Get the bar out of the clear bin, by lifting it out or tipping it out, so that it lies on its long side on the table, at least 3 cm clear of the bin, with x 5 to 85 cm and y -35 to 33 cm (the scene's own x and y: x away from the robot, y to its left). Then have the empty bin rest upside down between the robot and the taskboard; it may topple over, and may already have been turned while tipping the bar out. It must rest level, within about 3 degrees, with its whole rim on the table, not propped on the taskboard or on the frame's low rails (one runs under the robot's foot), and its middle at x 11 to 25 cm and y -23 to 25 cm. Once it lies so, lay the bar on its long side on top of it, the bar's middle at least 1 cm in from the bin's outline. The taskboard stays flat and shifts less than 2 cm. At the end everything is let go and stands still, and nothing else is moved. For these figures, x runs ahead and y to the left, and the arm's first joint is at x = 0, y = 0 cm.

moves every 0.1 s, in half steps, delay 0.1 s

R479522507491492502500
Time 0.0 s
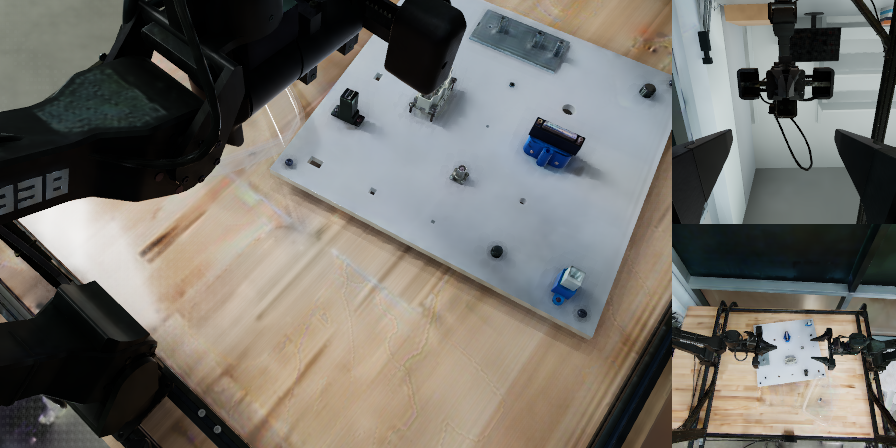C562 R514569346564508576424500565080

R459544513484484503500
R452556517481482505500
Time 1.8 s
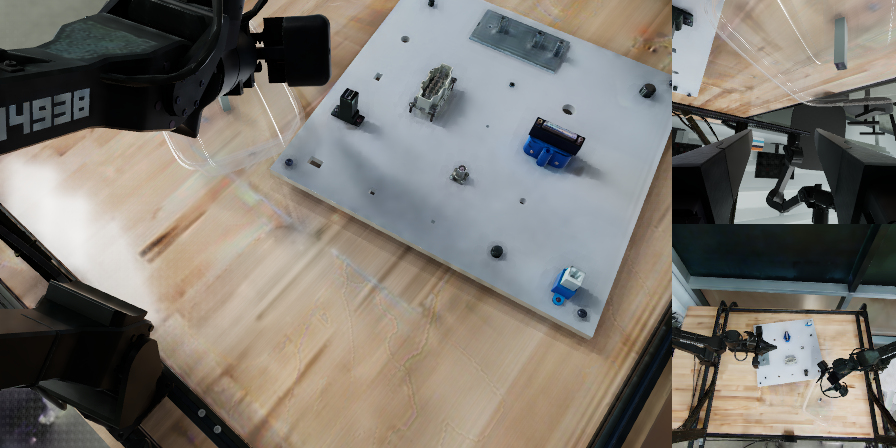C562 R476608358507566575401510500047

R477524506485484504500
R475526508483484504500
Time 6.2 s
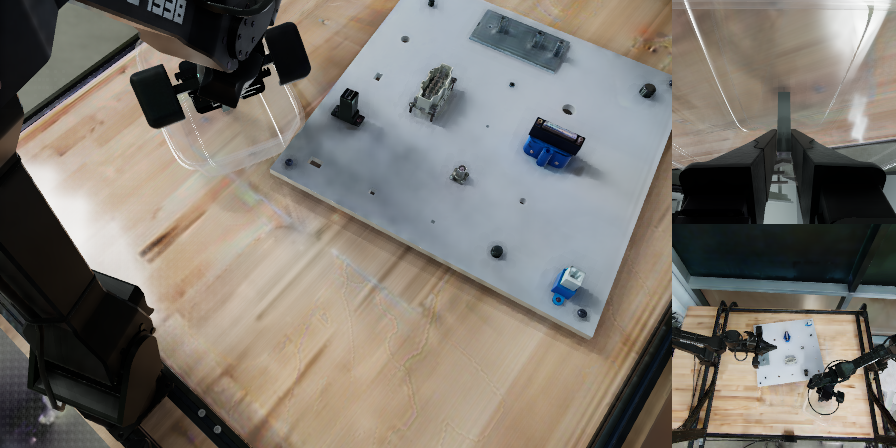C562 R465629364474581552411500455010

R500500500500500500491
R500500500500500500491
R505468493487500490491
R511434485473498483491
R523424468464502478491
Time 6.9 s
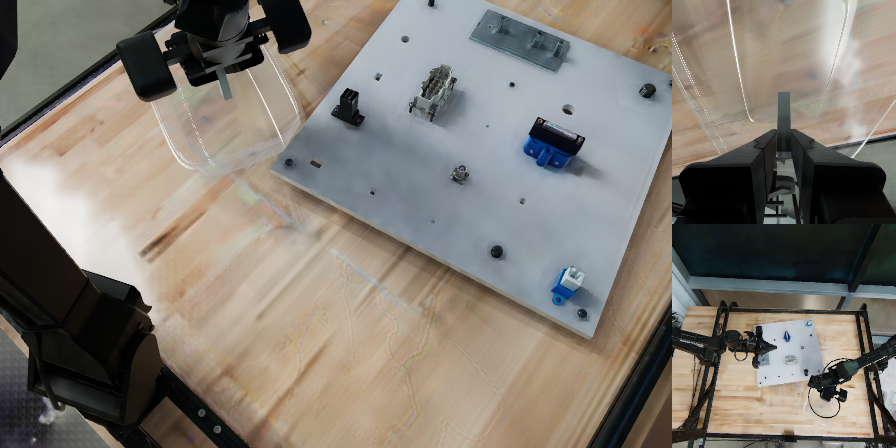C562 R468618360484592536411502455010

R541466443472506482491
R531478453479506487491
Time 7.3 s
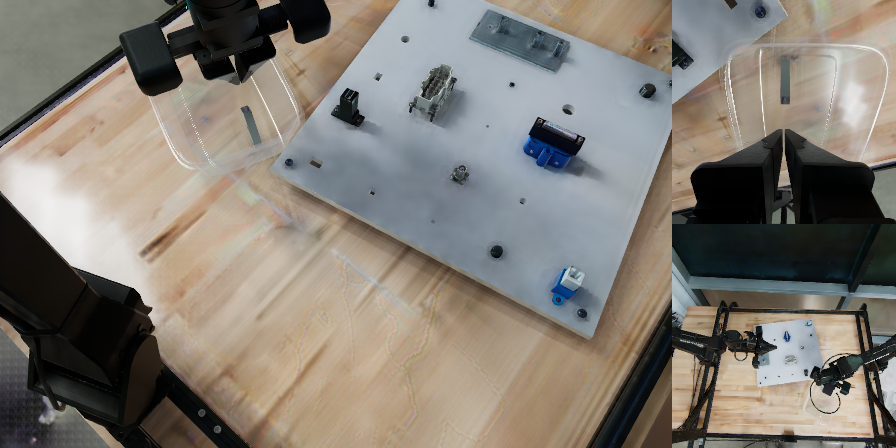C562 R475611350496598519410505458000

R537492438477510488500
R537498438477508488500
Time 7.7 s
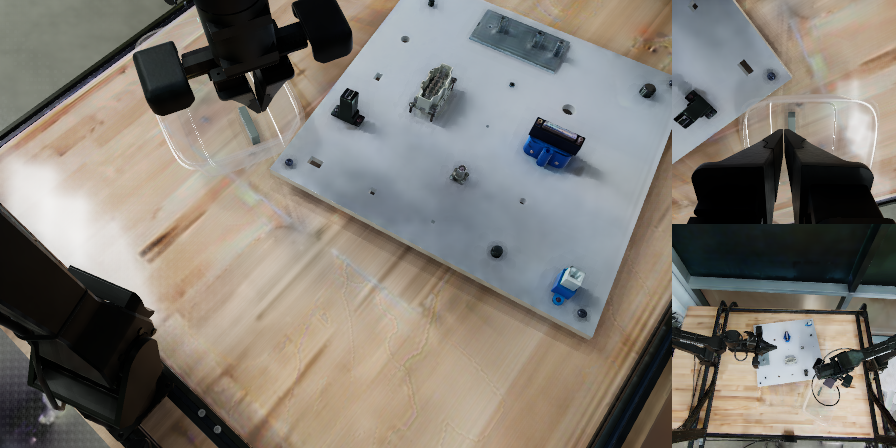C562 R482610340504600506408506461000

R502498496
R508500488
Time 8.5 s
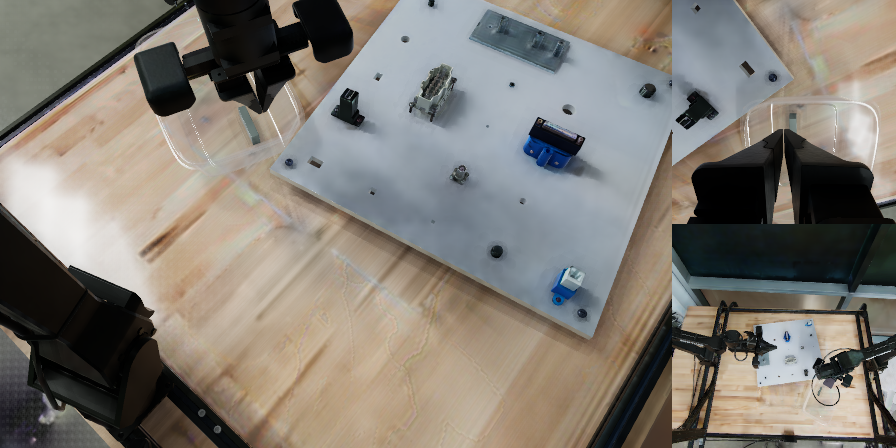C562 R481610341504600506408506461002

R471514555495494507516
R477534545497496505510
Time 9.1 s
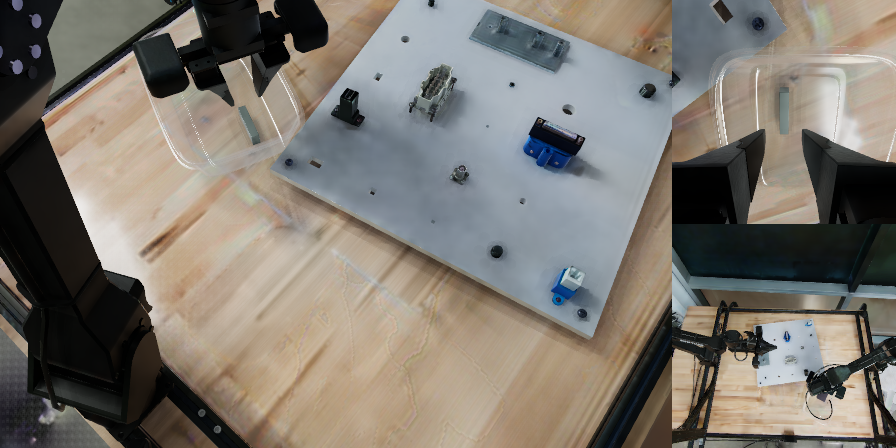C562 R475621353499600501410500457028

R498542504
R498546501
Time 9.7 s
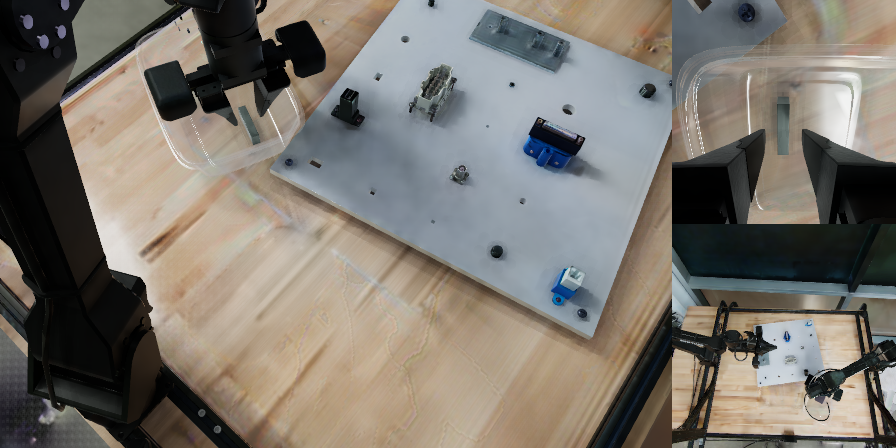C562 R474631354499600501410500457028

R500514500
R500514500
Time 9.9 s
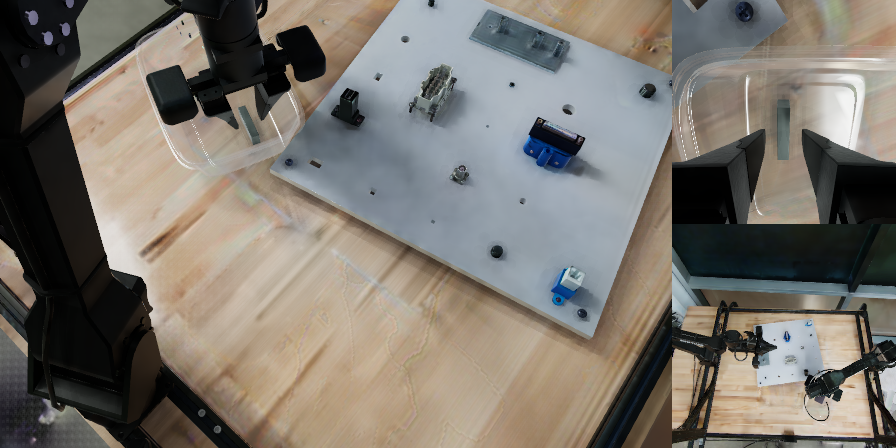C562 R474633354499600501410500457028

R500512500
R500512500
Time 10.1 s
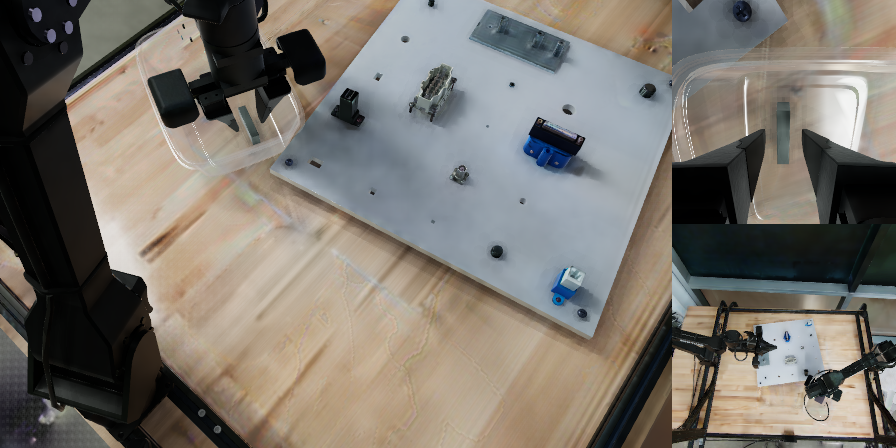C562 R474634354499600501410500457028

R500514500
R500510500
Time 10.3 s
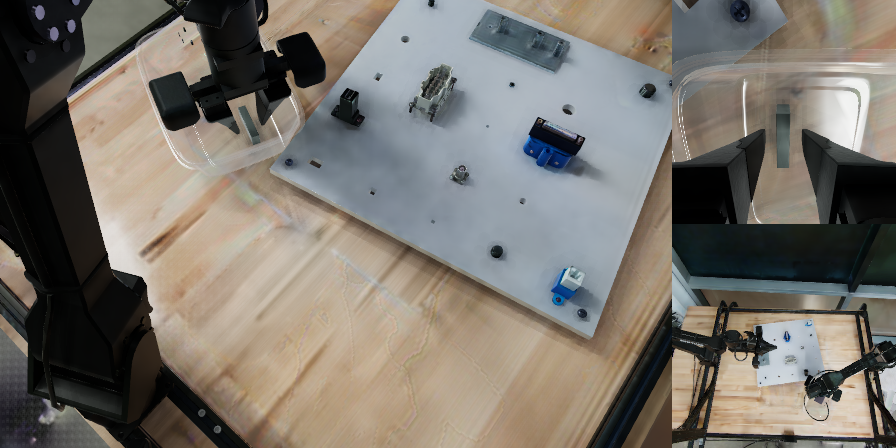C562 R474635353499600501410500457028

R500504500
hold
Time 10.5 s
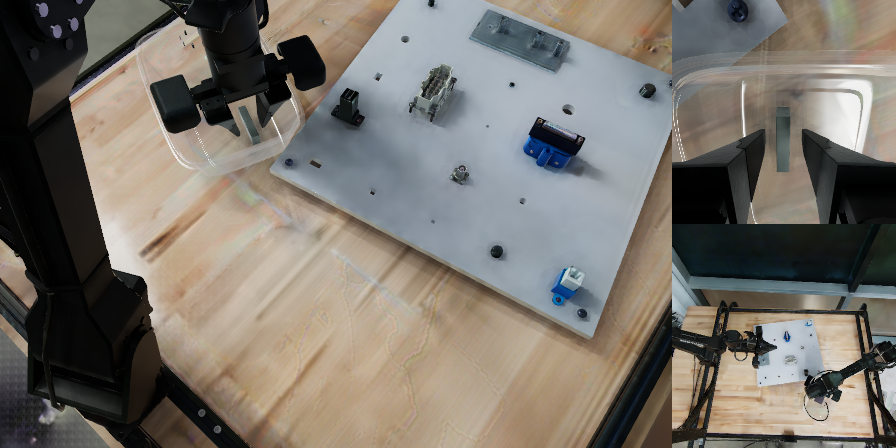C562 R474636353499600501410499457028

hold
hold
R500500500500500500471
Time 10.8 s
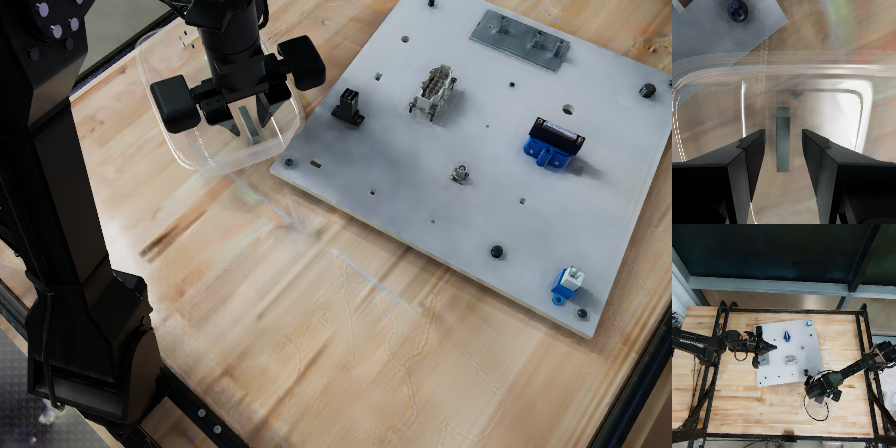C562 R474636353499600501410499457028

R500500500500500500471
R500500500500500500483
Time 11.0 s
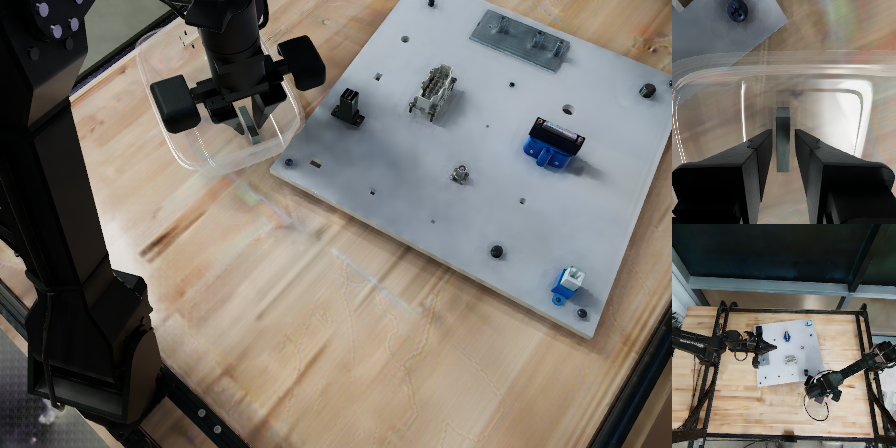C562 R474636353499600501410499457013

R500500500500500500491
R500500500500500500491
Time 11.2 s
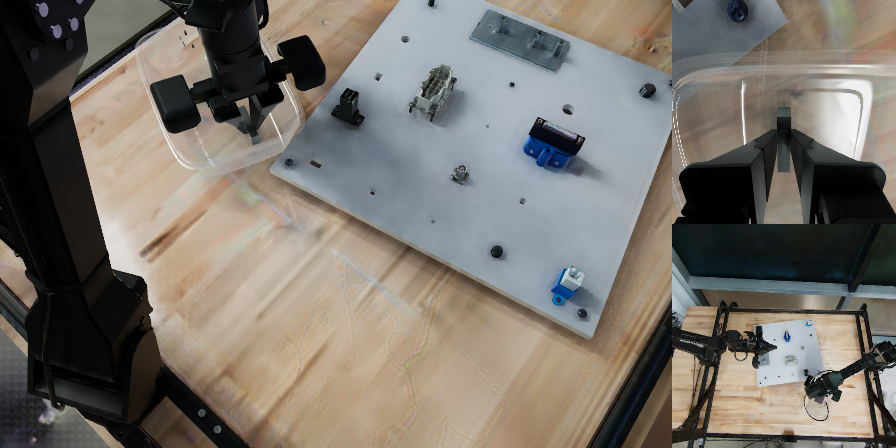C562 R474636353499600501410499457010

R500500500500500500491
R500466497500498500491
R501430494500494500491
R507406474500490500491
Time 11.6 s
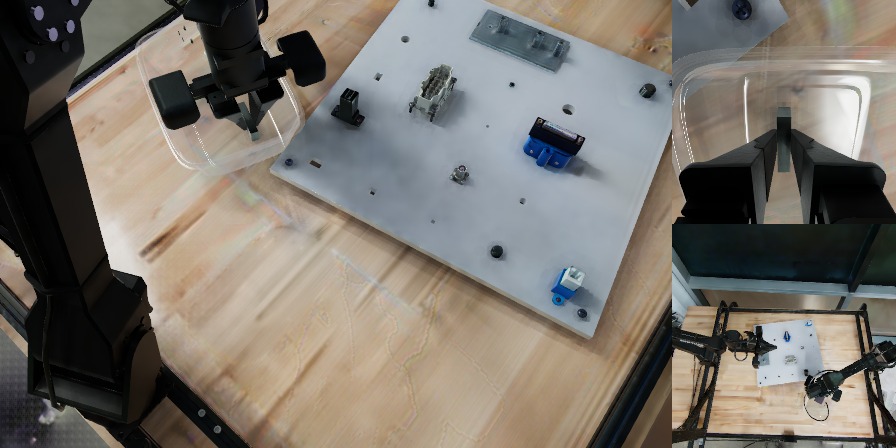C562 R474632354499600501410500456010

R514402454499486498491
R523436440499490498491
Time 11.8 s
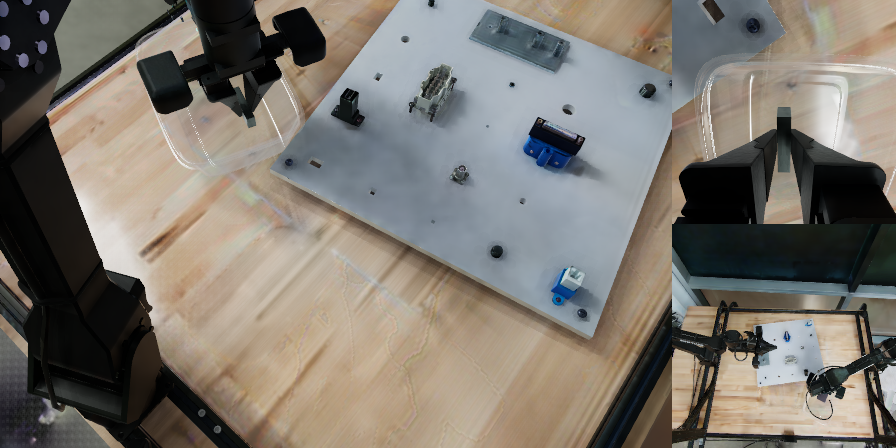C562 R475622350499600501412499453010

R523470434
R525492430
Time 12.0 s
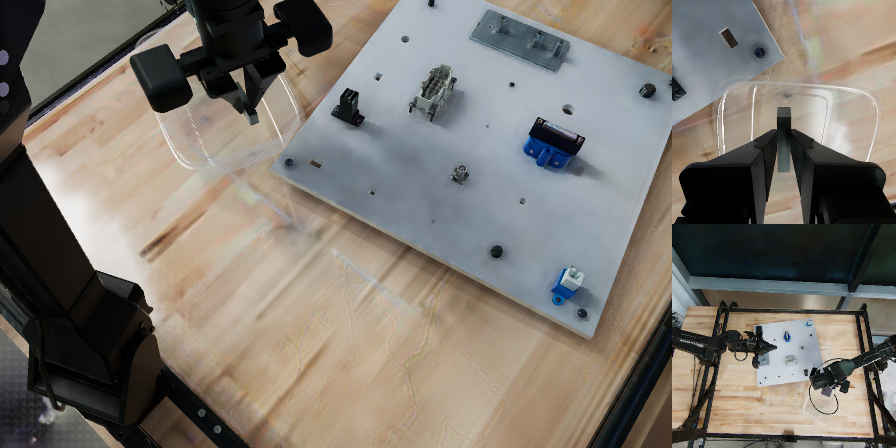C562 R477616344499600500413499450010

R517494455
R519502453
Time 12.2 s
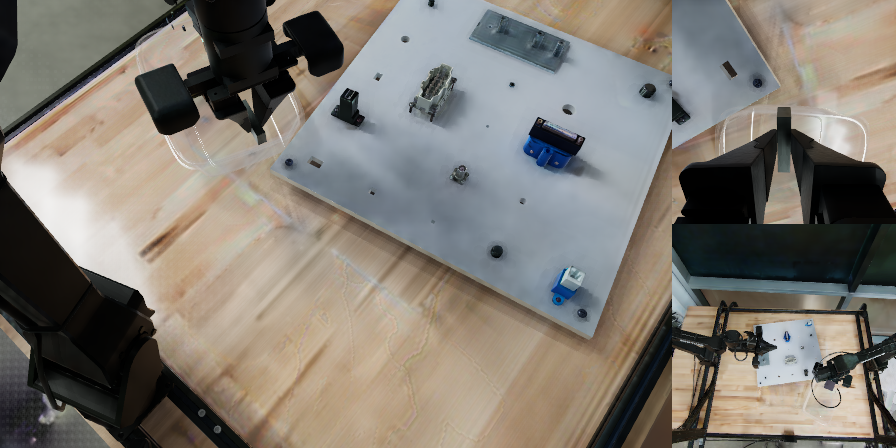C562 R480616338499600500413499450010

R524508444502504499491
R529512432502506499491
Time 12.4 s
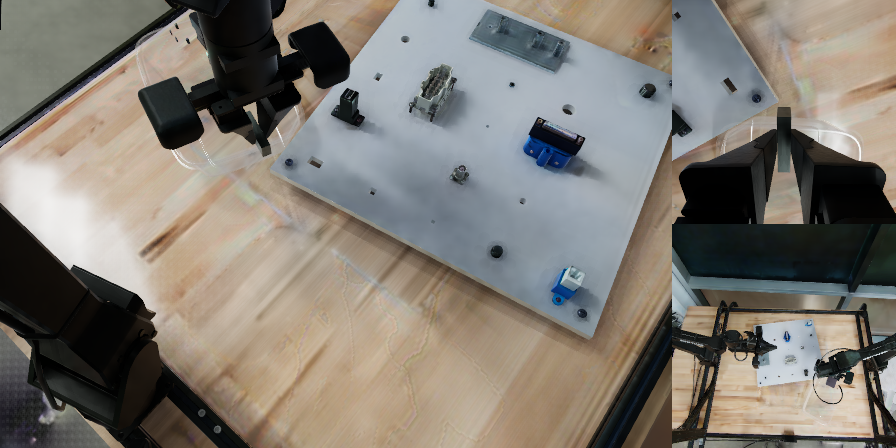C562 R481616333499600501413499451010

R519508453
R520512455499508498491
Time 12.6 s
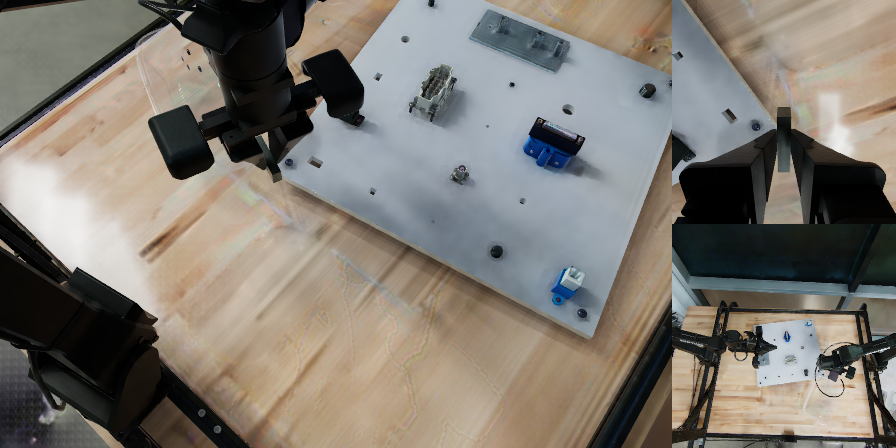C562 R484617327499600501412500453010

R524520447499512498491
R529524435500514500491
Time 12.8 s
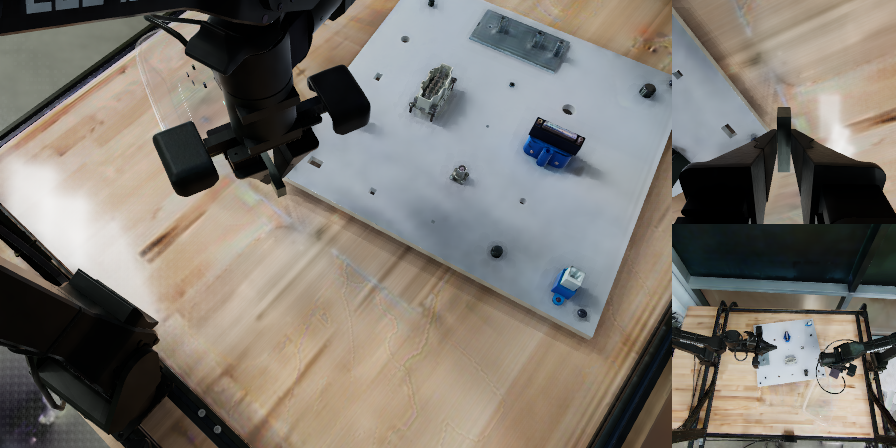C562 R486618323499600501411500455010

R520516455500508500491
R519524461500508500491
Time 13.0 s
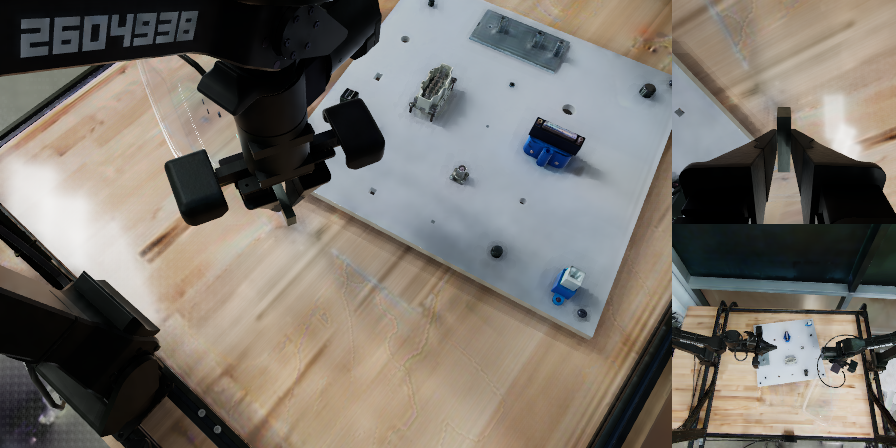C562 R488620316499600501409500459010

R522534458500510500491
R523538452499512498491
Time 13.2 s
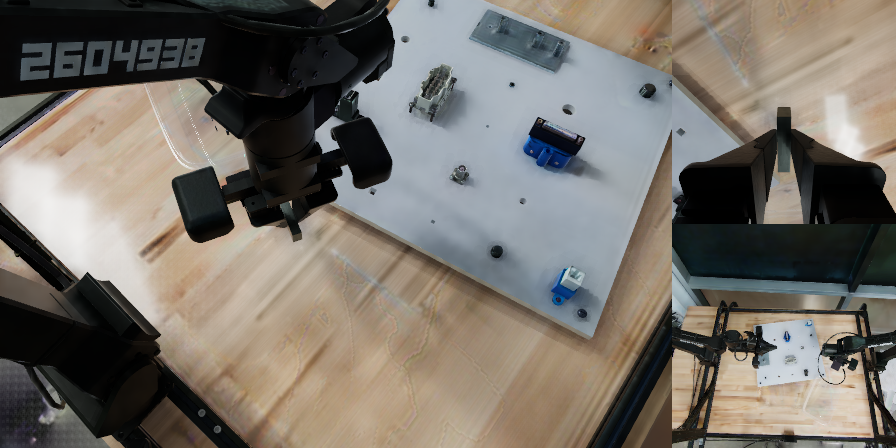C562 R490623313499600501407500462010

R516530463499508498491
R512530477
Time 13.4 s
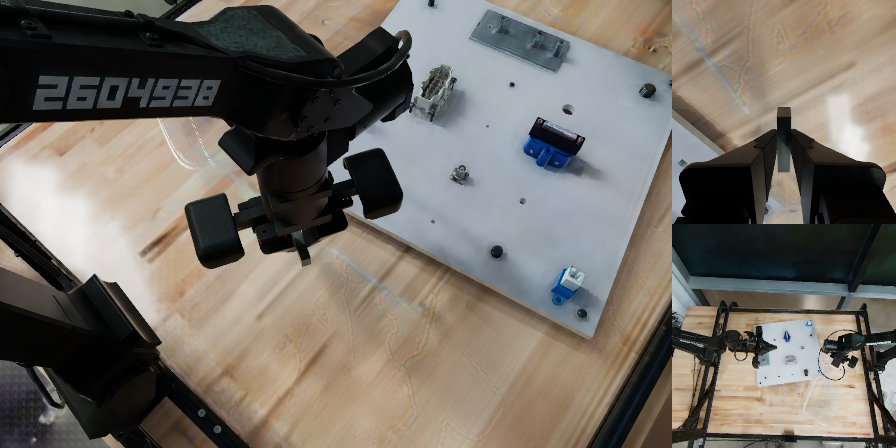C562 R492626308500600501406500466010

R508530488500498500491
R504526492
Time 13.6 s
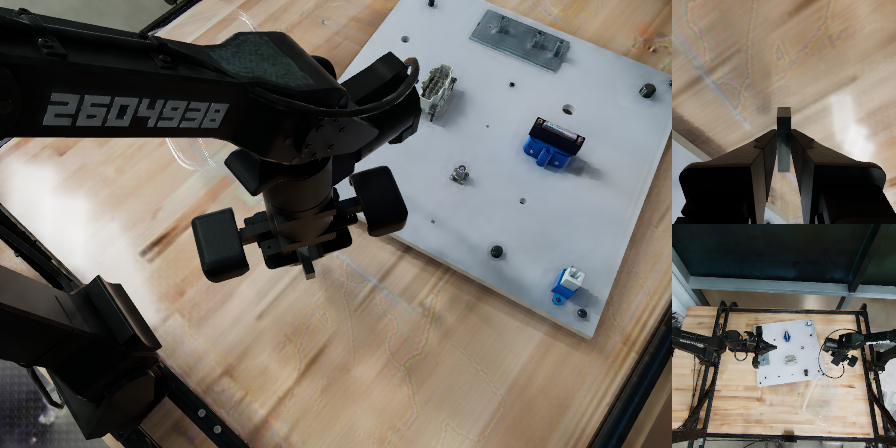C562 R493629306500600501406500467010

R503522495
R502518496
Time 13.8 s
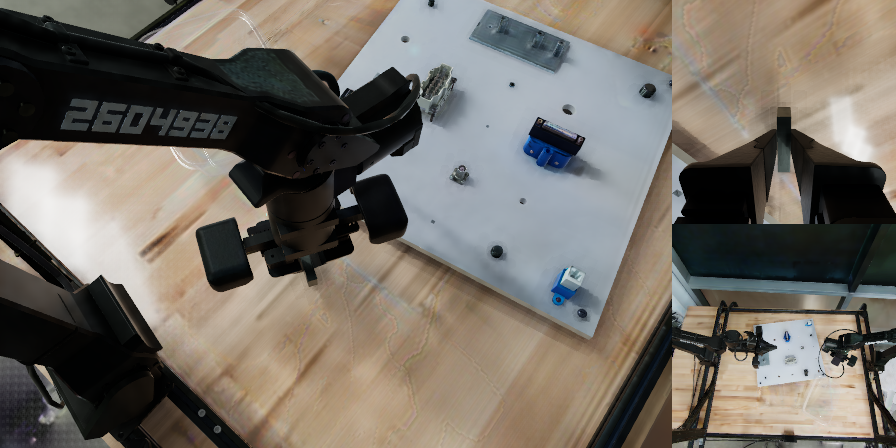C562 R493632305500600501406500466010

R502514496
R503512497
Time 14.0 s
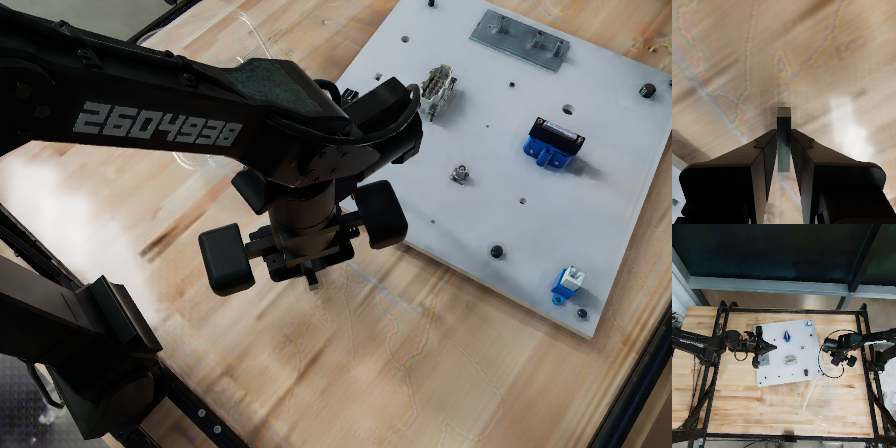C562 R494633305500600501406500466010

R503512497
R503512497500498500491
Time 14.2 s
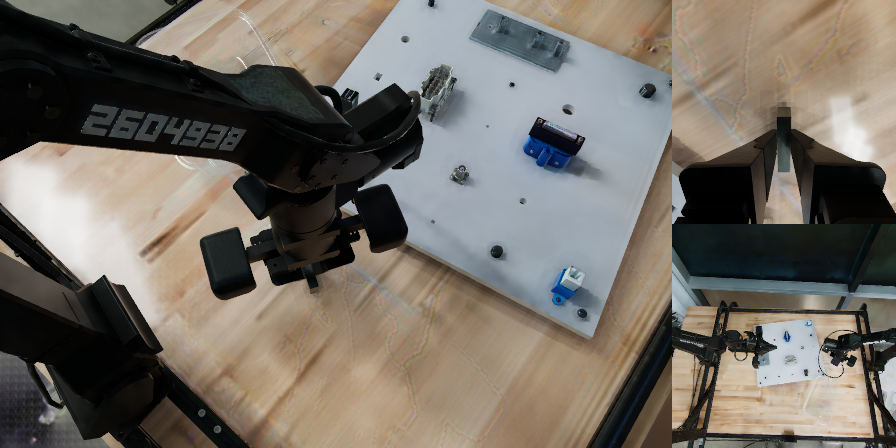C562 R494635305500600501406500466010

R502510496
R500506497
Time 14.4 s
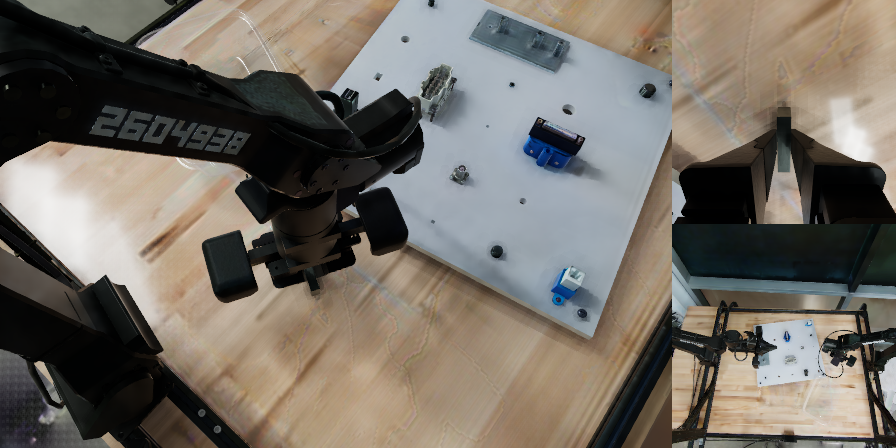C562 R494636304500600501406500465010

hold
hold
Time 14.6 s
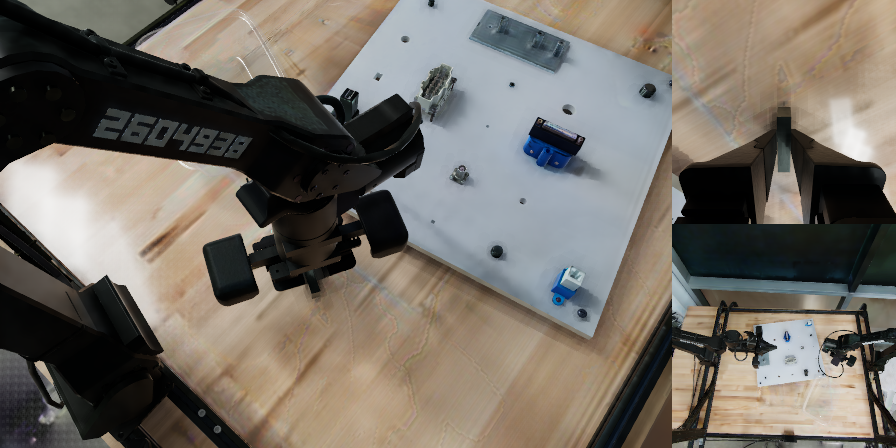C562 R494636304500600501406500465010

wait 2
R500500500500500500525
R500500500500500500525
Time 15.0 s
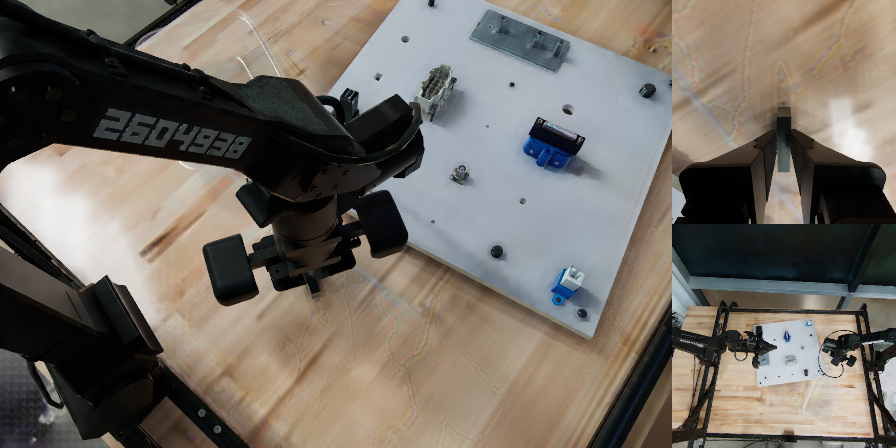C562 R494636304500600501406500465012

R500500500500500500520
hold
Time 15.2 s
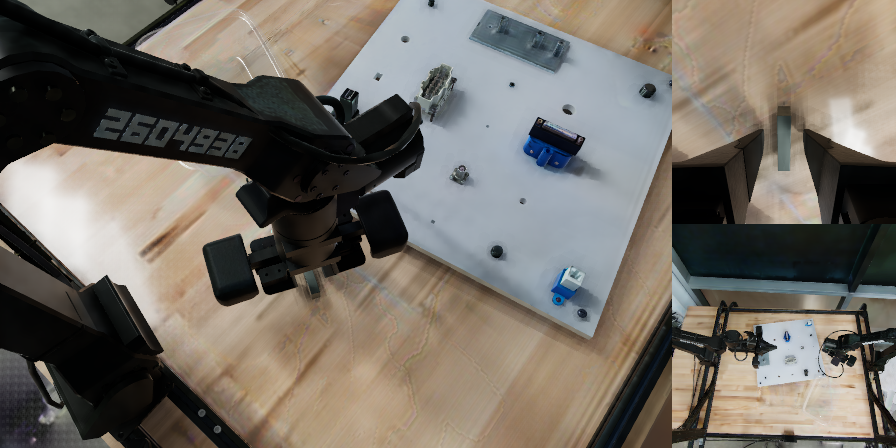C562 R494636304500600501406500465032

hold
hold
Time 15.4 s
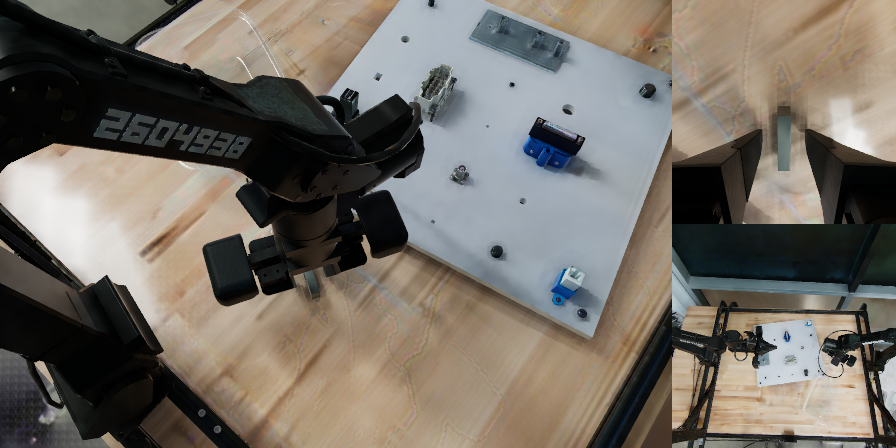C562 R494636304500600501406500465033

hold
R496456508510508497500
R491412515521518491500
R479402541531514490500
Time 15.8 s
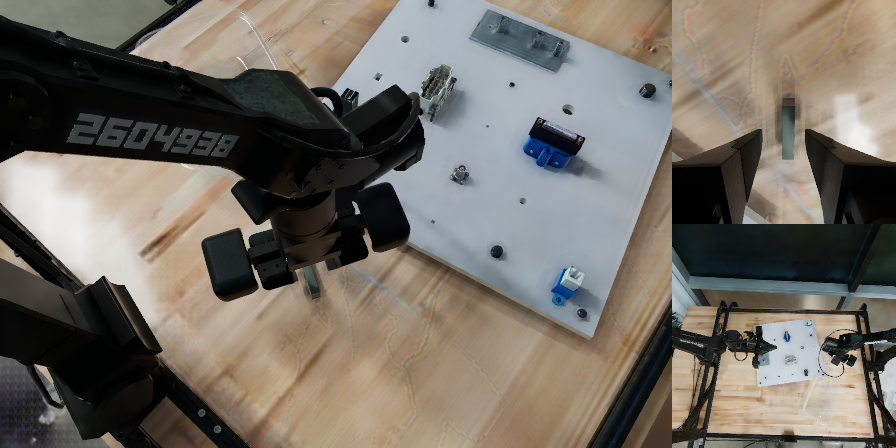C562 R494631305503600505405504468033

R466414559533504493500
R464444569532494495500
